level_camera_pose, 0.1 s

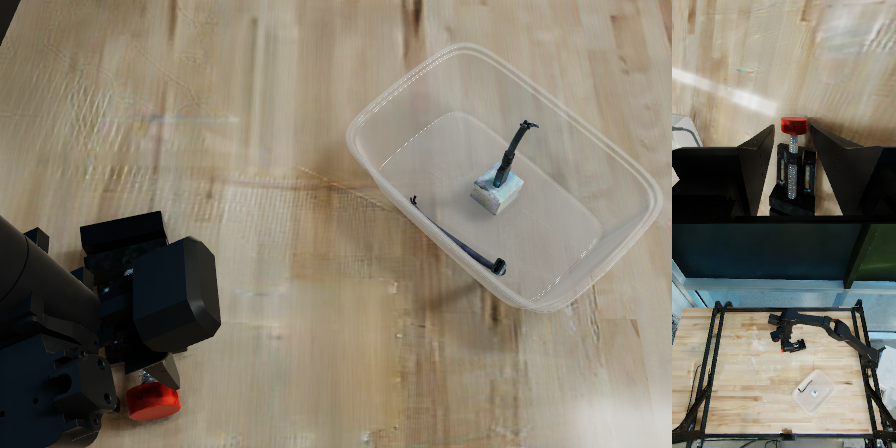R -124 515 154, 39 91 -15, -91 35 -25, 42. Camera 556, 1 88 47, 100 -1 0
R469629288539591485409535475042

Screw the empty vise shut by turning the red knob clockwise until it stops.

R470630288539591484409534475042
